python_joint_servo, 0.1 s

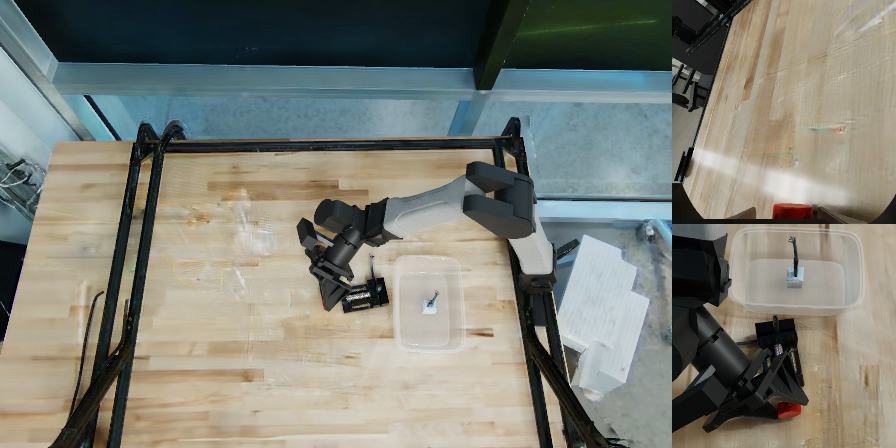R joints -11 120 71 -1 -45 11, 460 39 30, 58 61 -54, 16 -73 -66, 52. Camera 446 316 1076, -1 -40 -92, -100 1 0
arm.servo_j([-0.193, 2.094, 1.235, -0.018, -0.794, 0.195])
arm.gripper.move(0.052)

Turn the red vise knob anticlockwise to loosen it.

arm.servo_j([-0.133, 1.985, 1.224, -0.098, -0.539, 0.067])
arm.gripper.move(0.054)
